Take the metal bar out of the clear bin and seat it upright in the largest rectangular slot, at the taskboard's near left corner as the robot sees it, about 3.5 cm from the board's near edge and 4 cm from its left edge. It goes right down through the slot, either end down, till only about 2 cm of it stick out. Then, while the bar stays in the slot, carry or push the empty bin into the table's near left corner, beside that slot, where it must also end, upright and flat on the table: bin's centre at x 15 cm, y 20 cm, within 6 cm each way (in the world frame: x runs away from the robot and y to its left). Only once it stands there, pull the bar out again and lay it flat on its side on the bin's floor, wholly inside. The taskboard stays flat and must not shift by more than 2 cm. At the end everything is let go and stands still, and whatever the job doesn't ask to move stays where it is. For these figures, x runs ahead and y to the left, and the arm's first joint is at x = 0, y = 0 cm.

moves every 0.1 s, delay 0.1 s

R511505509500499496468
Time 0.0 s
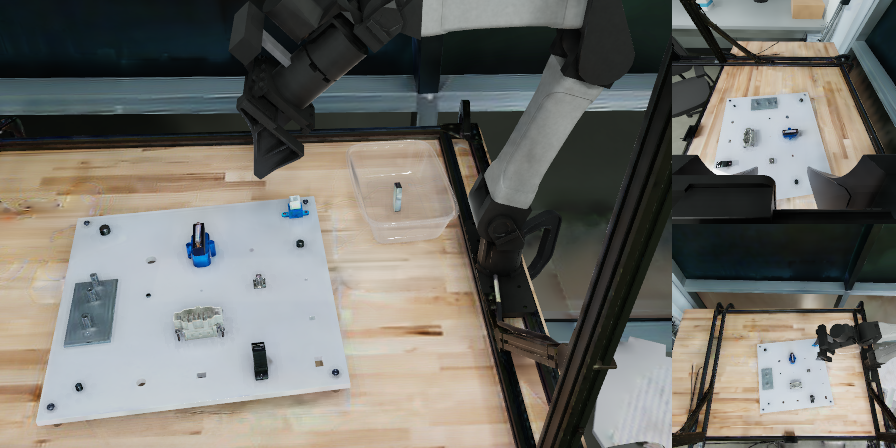C541 R475636440427568497496500600075

R522511518501499491468
R530515524501498488481
R538521527502497484500
R542525525501495481500
R543527522501495481500
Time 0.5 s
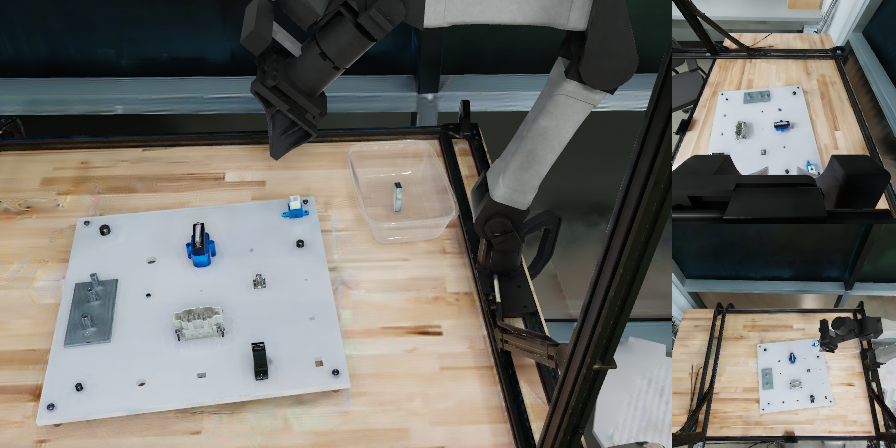C541 R480637449431572499498499600042

R545528521500494480500
R546528520500494480500
R546528519500494480500
R547529520499494479500
R548530519499493479500
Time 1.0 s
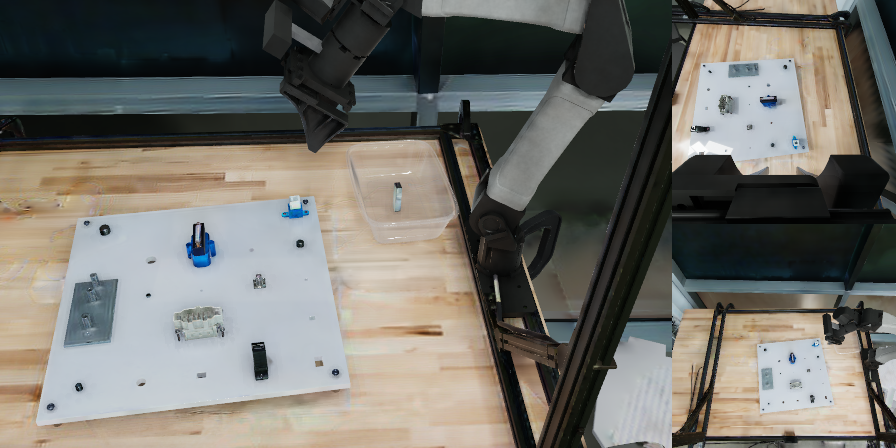C541 R492642460444583500496498600041

R546530519498494479500
R546531518498493478500
R546532518498493478500
R544531518497494479500
R544533518497494478500
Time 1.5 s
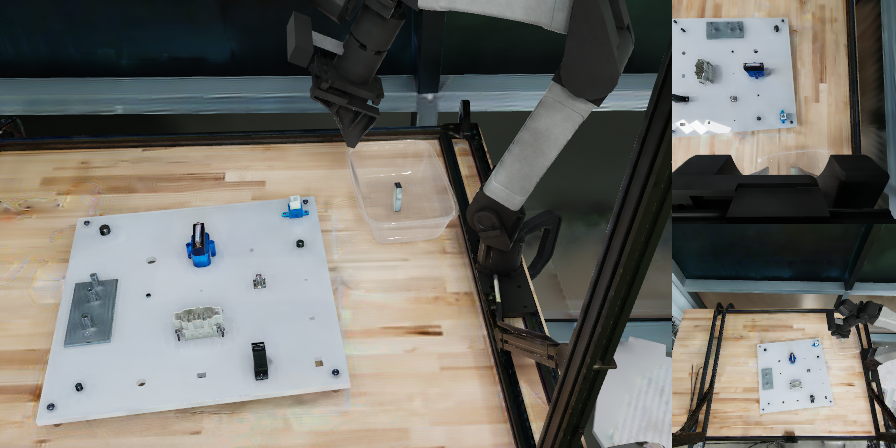C541 R506649471460592501493496600041

R543533518497494478500
R542533517498494478500
R538536514498494478500
R532536510498495480500
R527535508498495481500
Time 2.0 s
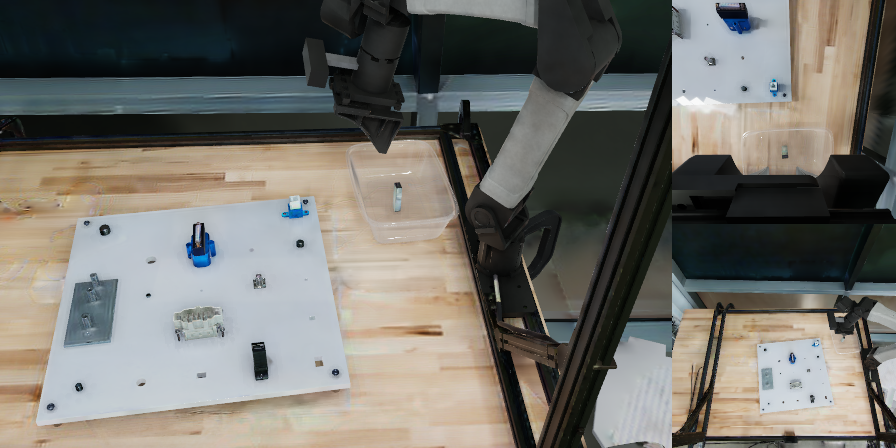C541 R518658479478598498489499599041

R522530507499496484500
R516522506500498489500
R512520504501498491500
R511519503500499492500
R510520501499499491500
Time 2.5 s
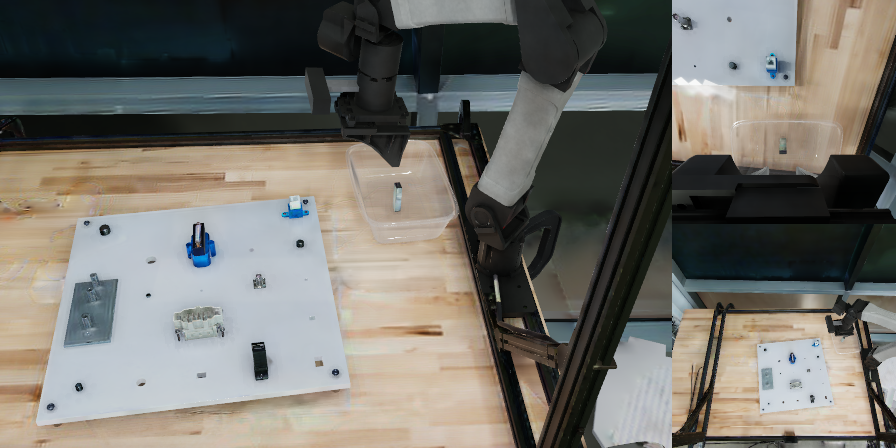C541 R522665481491600498485501599041

R509520500499499491500
R509519499499499492500
R510518499499500492500
R509518498499499492500
R508516497499499493500
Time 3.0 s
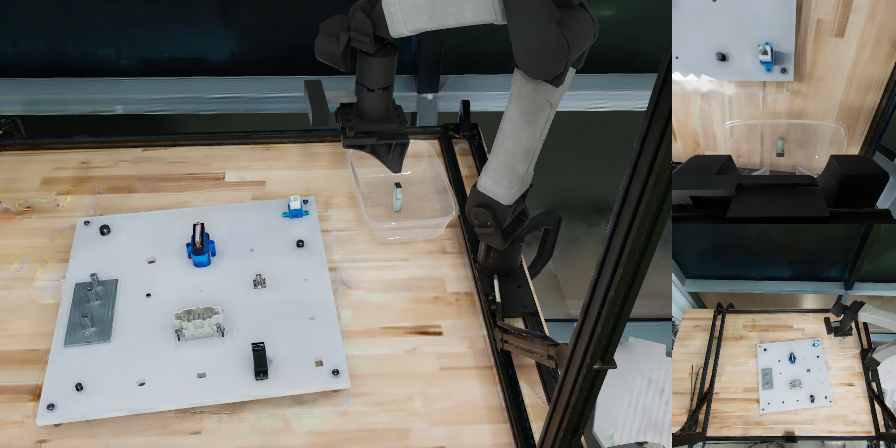C541 R523669482495600499485501599041

R508513496498499494500
R508510496498499495500
R508509496498500495500
R508509496498500495500
R509509496498500495500
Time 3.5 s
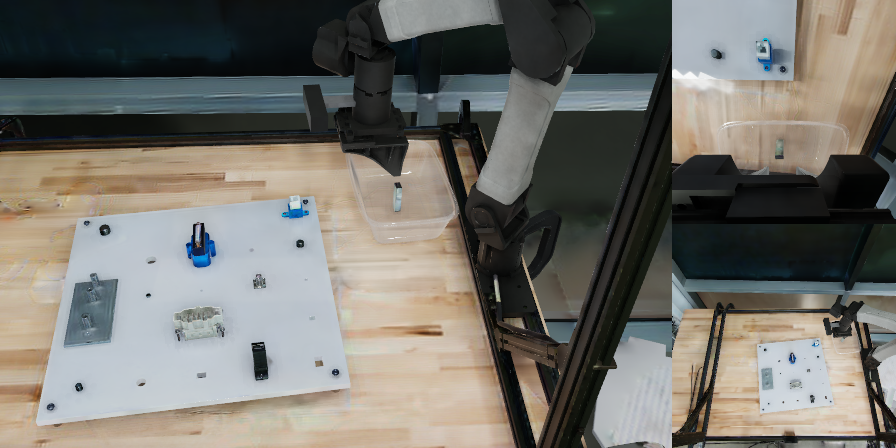C541 R523671483497600499485500599041

R508508496498500495500
R505505497499500497500
R502501499
hold
hold
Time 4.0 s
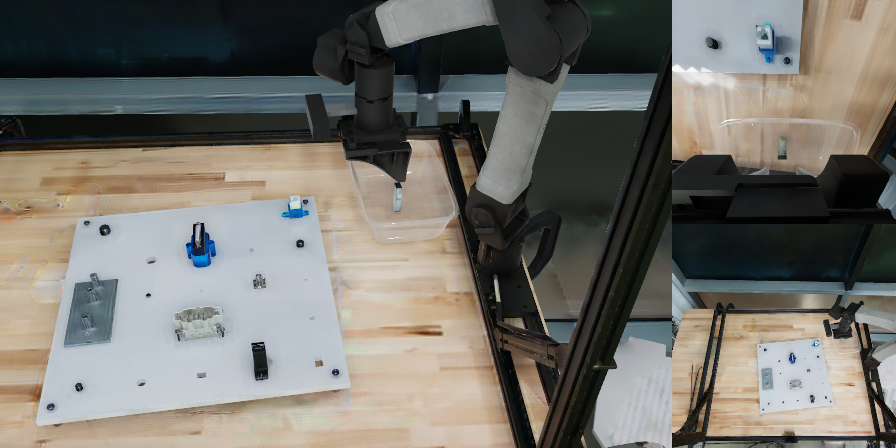C541 R525673482501600498485502599041

hold
R501508499
R501514499
R501518499500499500500
R499516501
R496512503
R496510504
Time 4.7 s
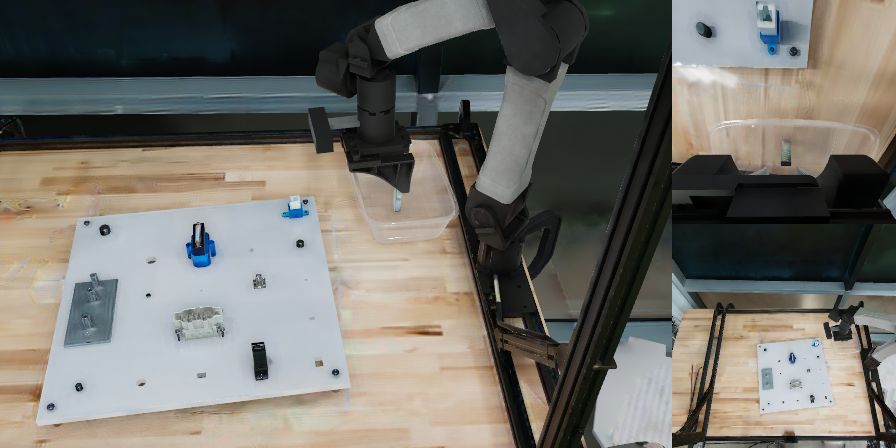C541 R527678480503600496485504599041

R496509504
R497510503
R497510503
R498510503
R498507503
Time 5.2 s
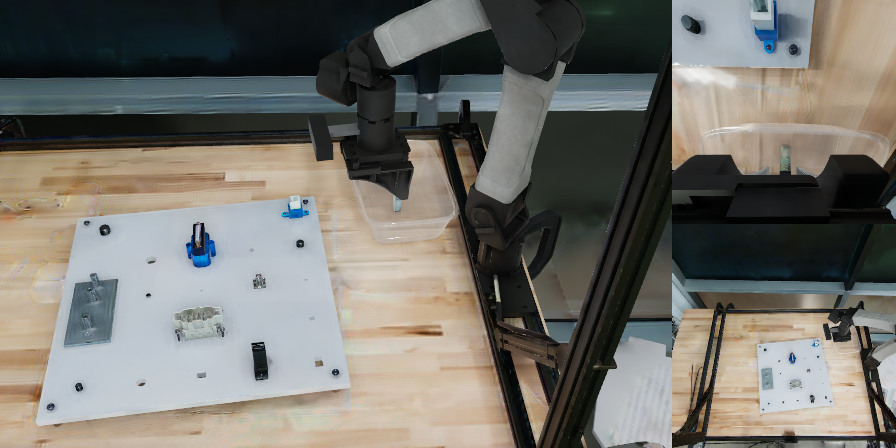C541 R526681481502600497485503599041

R497504503
R497501503
R498501503
R498501502
R498501502
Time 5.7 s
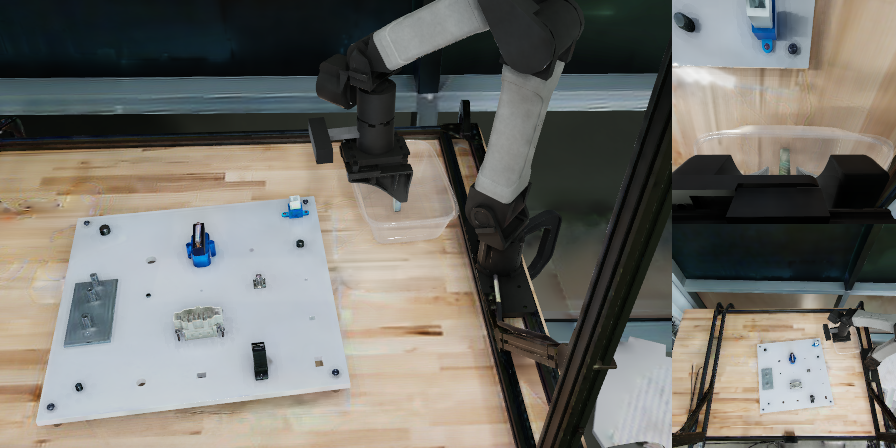C541 R526682481501600497485503599041

R499501502
hold
hold
hold
hold
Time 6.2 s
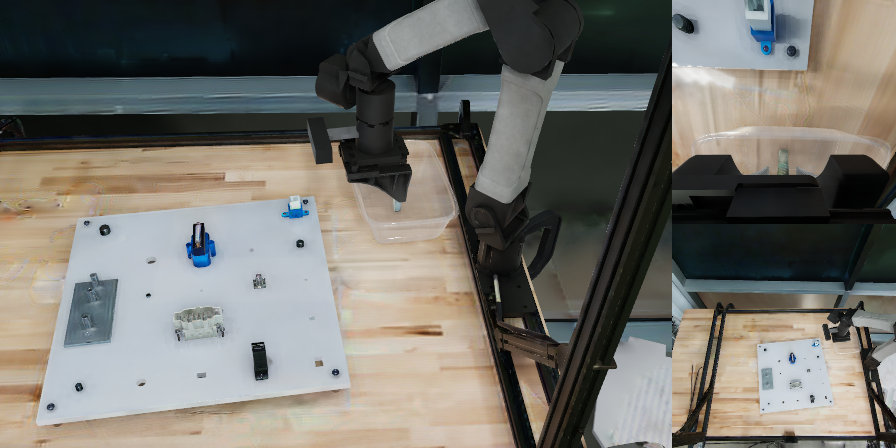C541 R526683481501600498484502599041

R500500500499500500460
R500500500500500500460
R500499500500500500473
R500499500500500500487
R500499500500500500487
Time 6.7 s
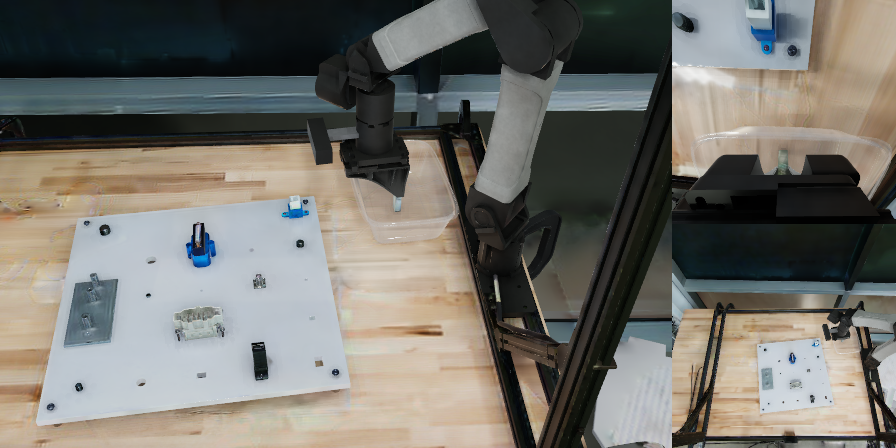C541 R526683481501600498483503599014

R500499500500500500487
R499484498
R499469497
R496448493
R494432488
R493444474502501504490
R496463460501502503490
R499480451499503502490
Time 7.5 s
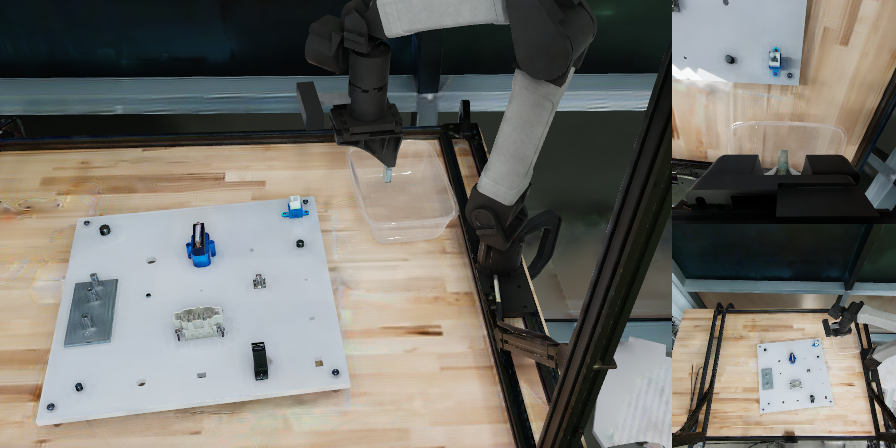C541 R521666479496600501480498598014

R503489464498504500490
R500495466500506502490
R497499464501506503490
R493500456501505505490
R493499467501505505490
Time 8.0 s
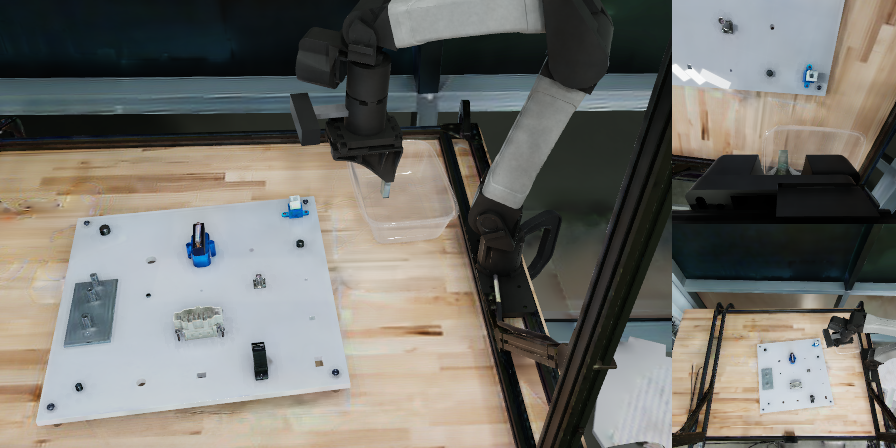C541 R519663463495600501478498597014

R491499470502507506490
R489499468503507507490
R487500461503506508490
R490499470502506507490
R489499471502508508490
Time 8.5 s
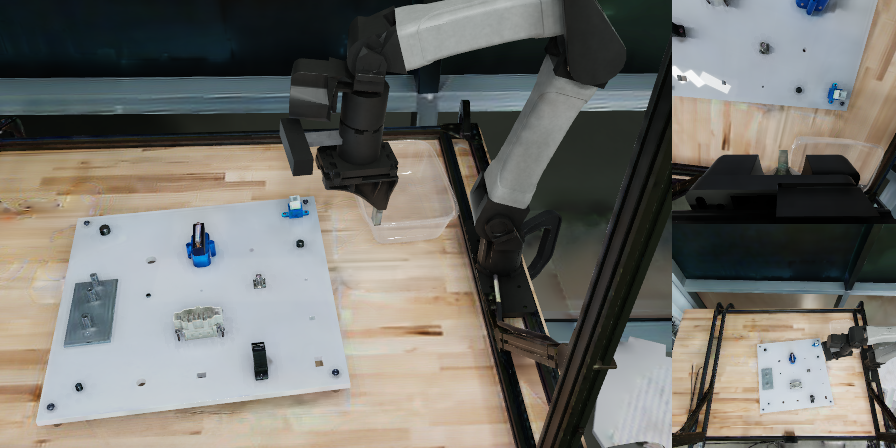C541 R516663448491600503476495597014

R488499469503508508490
R485500461503506509490
R487500470502506507490
R484500471502508507490
R481498468502508509490
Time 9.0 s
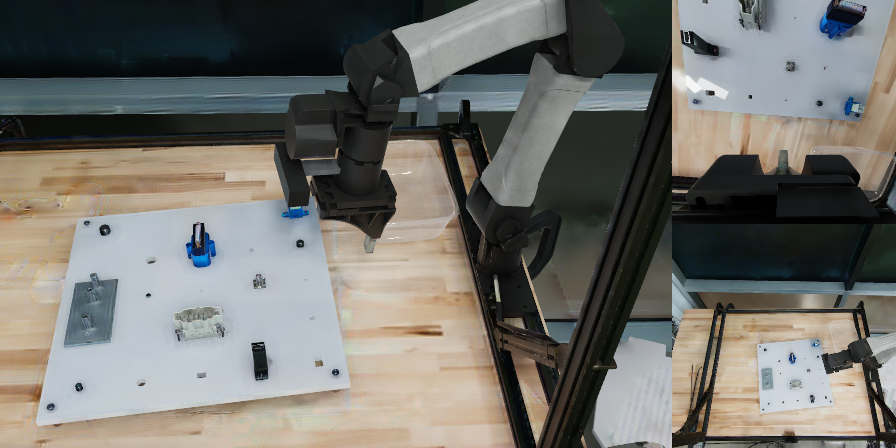C541 R513665435486599507477490597014

R478496459502506510490
R480494466500505510490
R479494467500506510490
R480495466501506510490
R478496459501505510490
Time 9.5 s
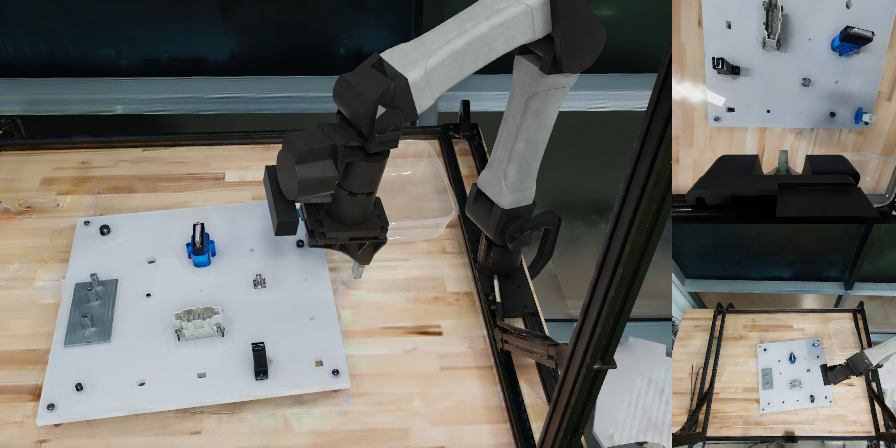C541 R509666423480597511479485597014

R482496466500504509490
R481496467500505509490
R482497468500505509490
R481497467500505509490
R484498468500504508490
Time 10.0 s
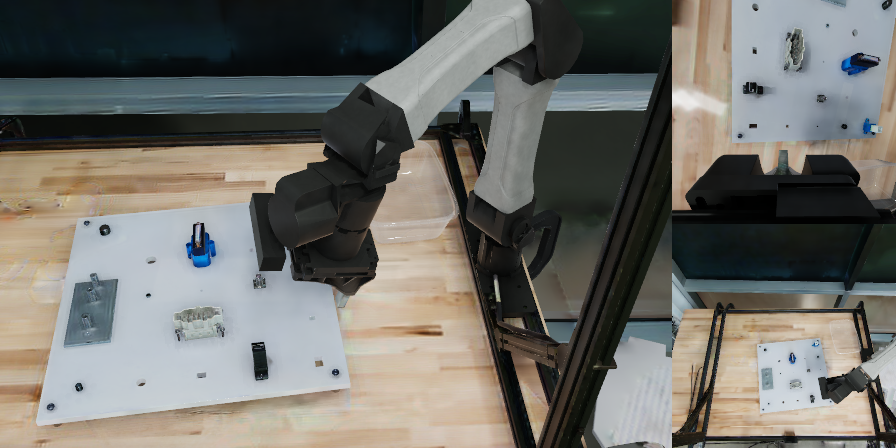C541 R504667409474596514481481596014

R487496478499504507490
R488496482499504507490
R489496484499503506490
R489496483499503505490
R490497484499502505490
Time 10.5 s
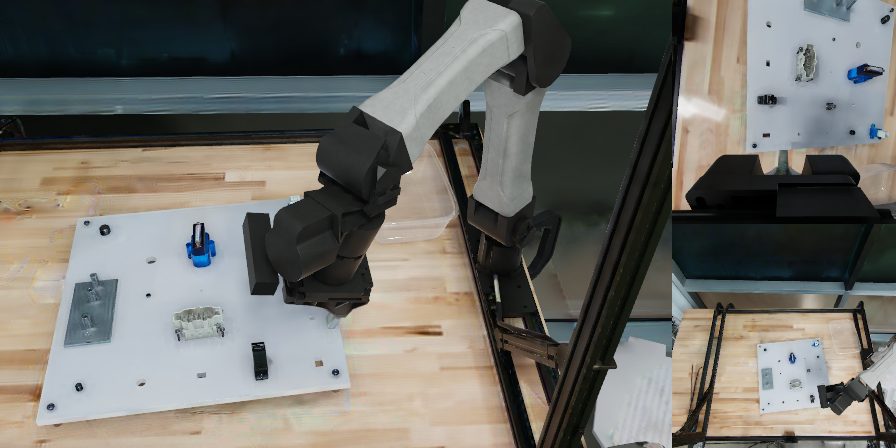C541 R501668402470594516483478596014

R491496485499502505490
R492496487499502505490
R491496486499502505490
R491496487499502504490
R492496489499502504490
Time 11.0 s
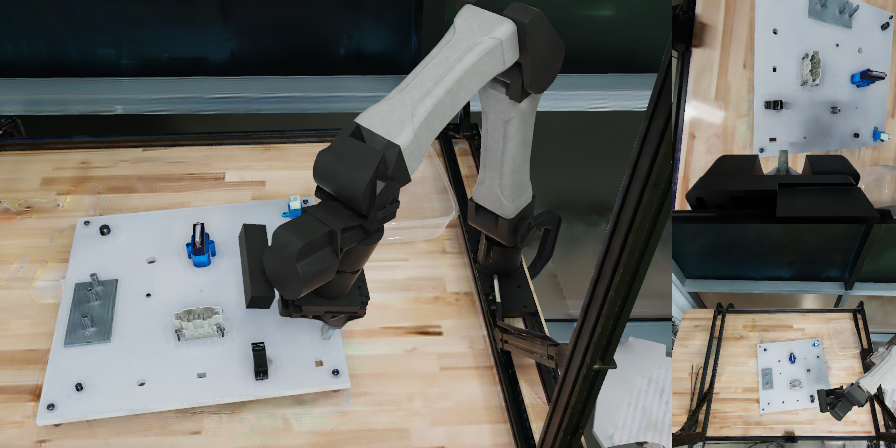C541 R500669398468593517484477596014

R493495492498502504490
R495495494498501503490
R495495494498501503490
R495495494498501503490
R495495494498501503490
R495495495499501503490
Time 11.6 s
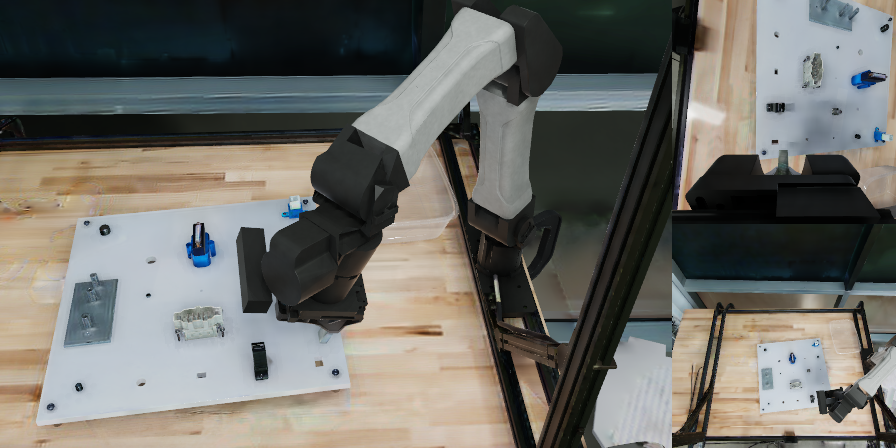C541 R499669397467593517485477596014

R496496496
R498498498
hold
hold
hold
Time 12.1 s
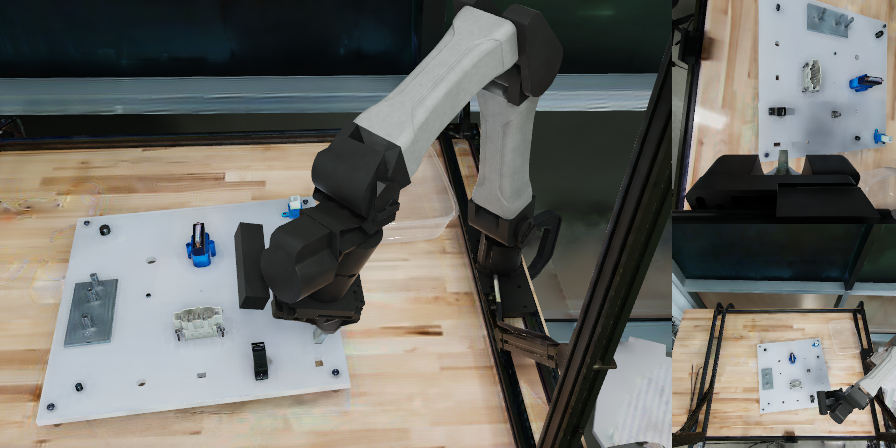C541 R497668396465592516486478597014

R500509500
R499515499
R499517499
R501519501
R503519503
R503517503
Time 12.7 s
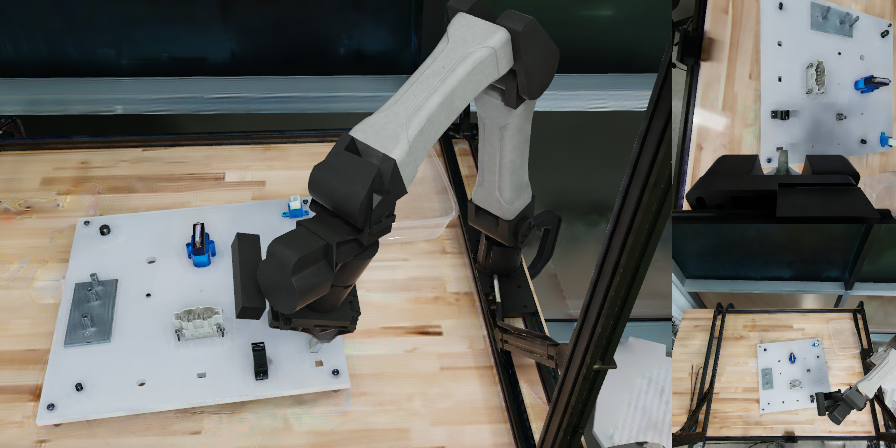C541 R496671395464592516486478597014

R503516503
R503516503
R504516504
R504515504
R504512504
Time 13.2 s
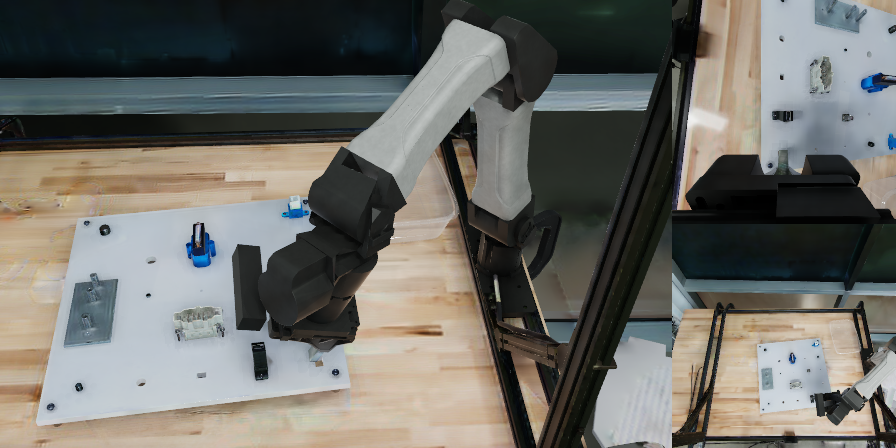C541 R496675394464592515486478597014

R504509504
R504507504
R505506505
R505505505
R503503503
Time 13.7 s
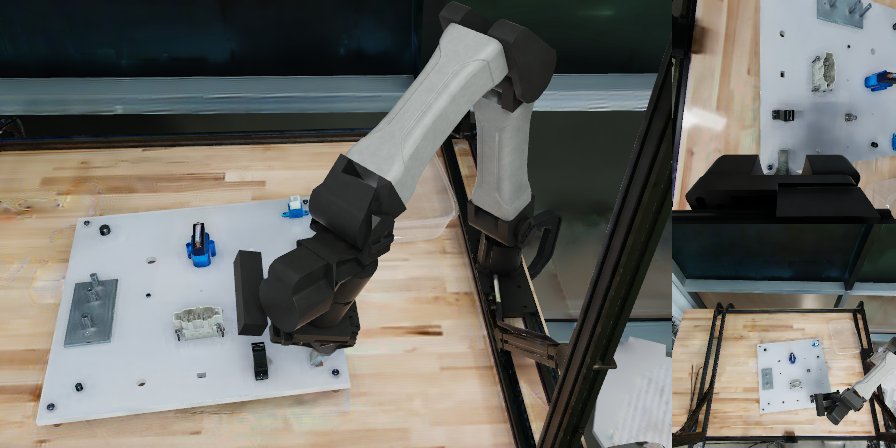C541 R496677395464592516486478597014

R501501501
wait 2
R505501497
R509502494
R511503493
R511503493
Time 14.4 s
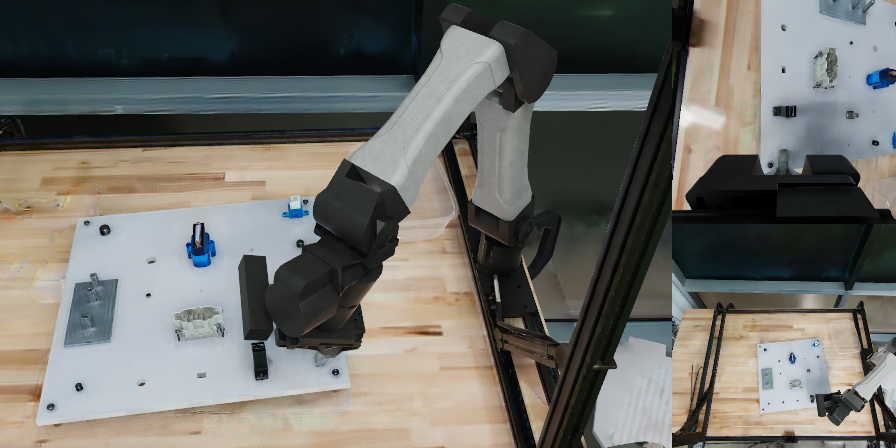C541 R498678395464592517486476596014

R512503493
R512504492497501497490
R511504493495501493490
R510504493493501489490
R509505494491502484490
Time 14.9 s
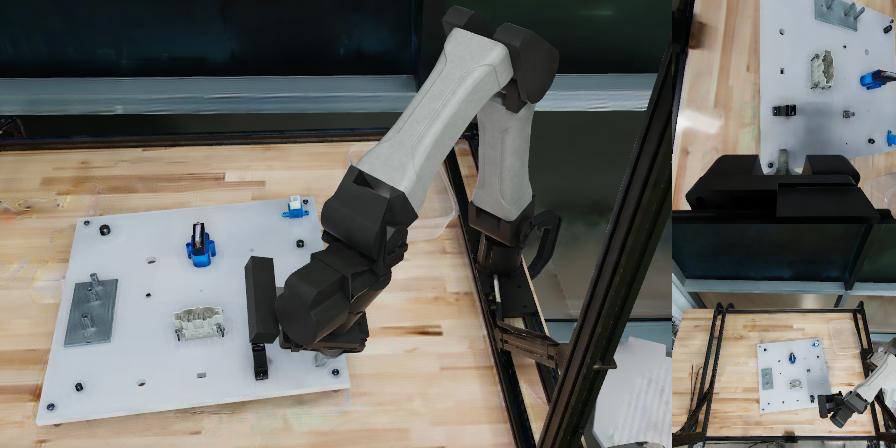C541 R498678394461590519487474596014

R508505493489502480490
R506505494488501476490
R505506495487500474490
R502507497487500474490
R500508498487499474490
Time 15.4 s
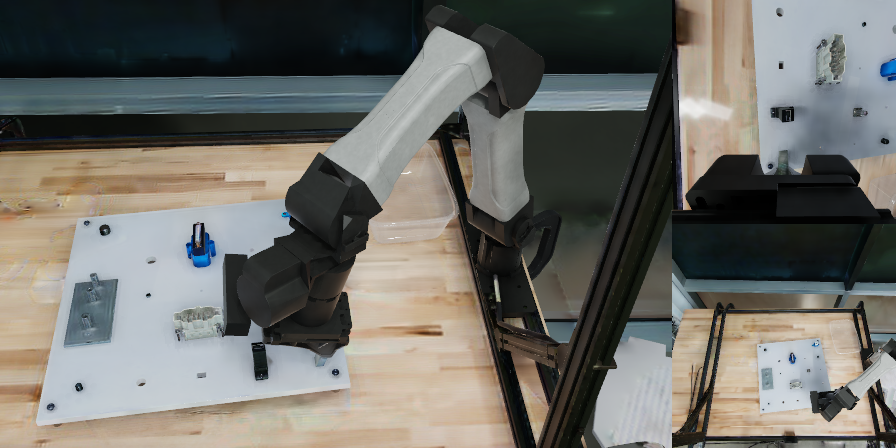C541 R497678395479597512488485598014

R502507497490498480490
R502508498492498486490
R501506498493498491490
R499503499494499493490
R499501499495499493490
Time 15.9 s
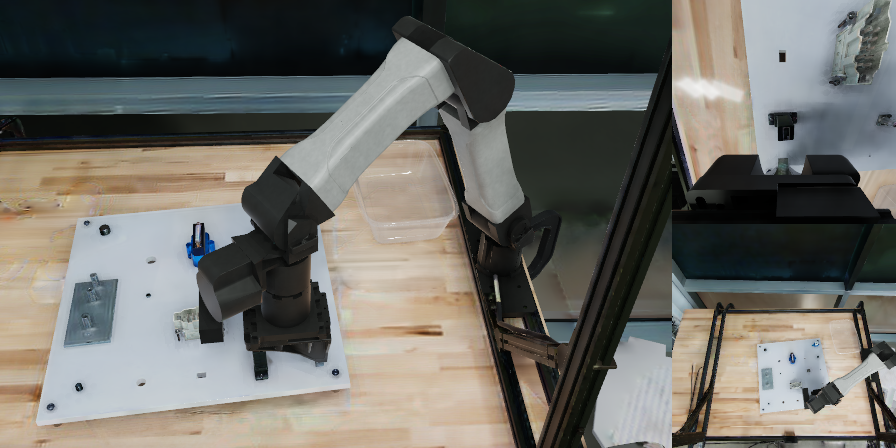C541 R495682396497600504487496599014

R499502498496499495490
R498503498497499497490
R497503498497500498490
R498502498497500498490
R498501499497500498490
